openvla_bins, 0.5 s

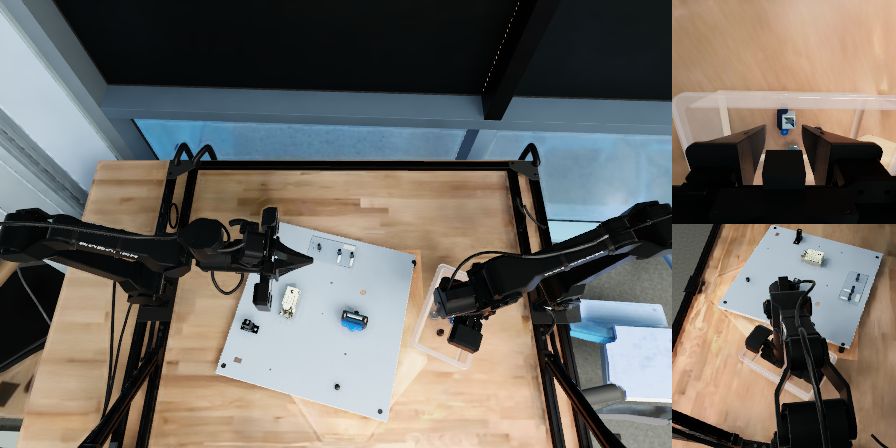R 287 202 1000, -3 44 90, -40 82 -41, 35. Camera 1046, -1 -43 -90

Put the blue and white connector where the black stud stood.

124 139 149 130 133 125 115
